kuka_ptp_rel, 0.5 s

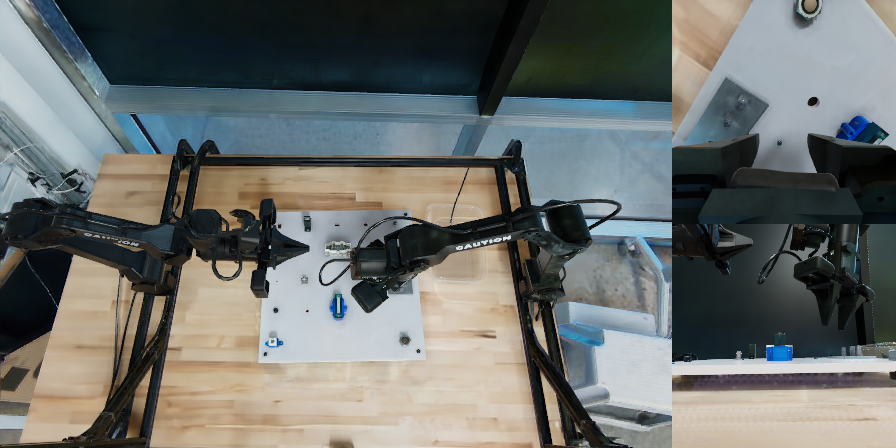R joints 4 104 81 -58 3 55, 370 15 98, 14 -3 -99, 78 62 9, 46. Camera 474 299 1033, 1 -43 -90, -100 0 -1

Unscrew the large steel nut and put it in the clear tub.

PTP_REL {A1 5.75, A2 0.29, A3 0.27, A4 -3.06, A5 0.81, A6 24.94}
GRIP(41.6)
